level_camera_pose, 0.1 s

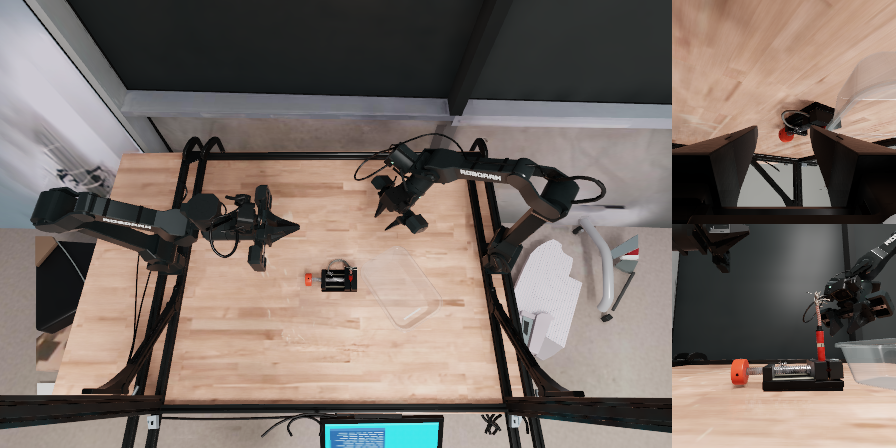R 131 929 436, -54 76 -36, 56 0 -83, 44. Camera 1028, 0 91 42, 100 0 0
R533732359446576464556500417044

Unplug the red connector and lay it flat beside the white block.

R530732351439568459555500417043
